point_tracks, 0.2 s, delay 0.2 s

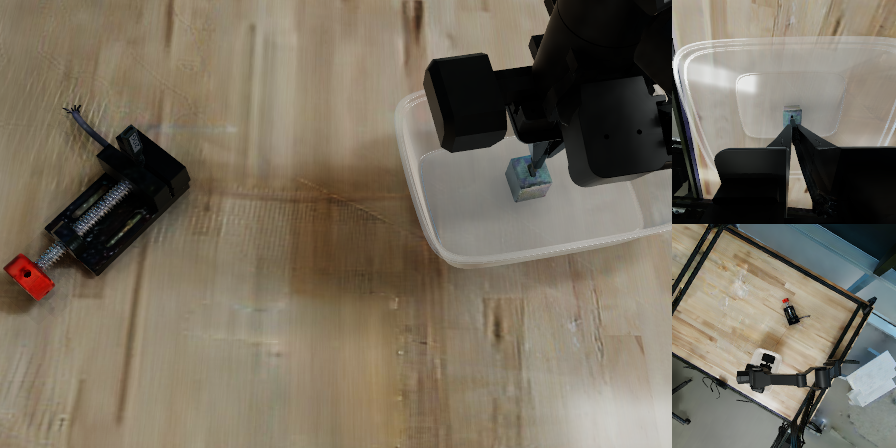R 153 -59 589, -2 46 89, -98 15 -10, 4. Camera 552, 2 -46 -89
0: (593.6, 35.8, 0.482)
1: (560.0, 142.0, 0.590)
2: (528.4, 146.7, 0.588)

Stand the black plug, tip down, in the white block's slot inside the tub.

0: (590.2, 42.9, 0.488)
1: (555.0, 147.4, 0.595)
2: (529.2, 151.2, 0.594)
